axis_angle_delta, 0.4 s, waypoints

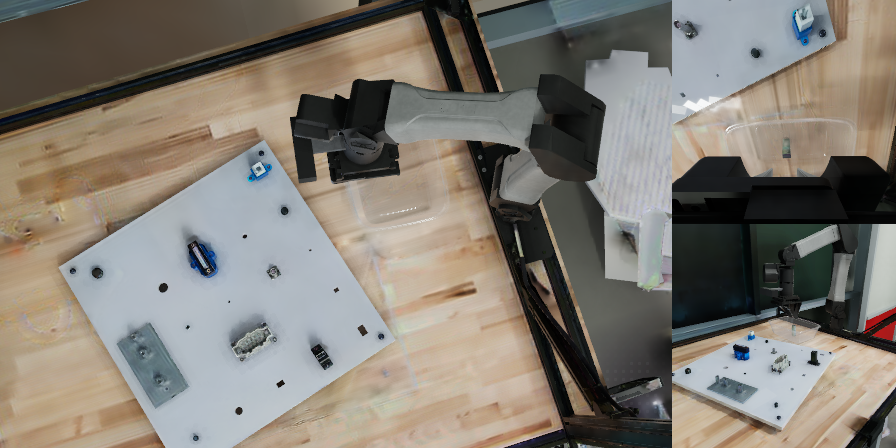R 182 -109 101, 4 0 -100, -15 -99 -1, 36. Camera 358 212 1451, -5 -18 -98, -96 29 0

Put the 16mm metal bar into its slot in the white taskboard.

position: -1.0 -0.1 -1.1; rotation: 0.21 0.96 0.19 2.8; gripper: 3.6
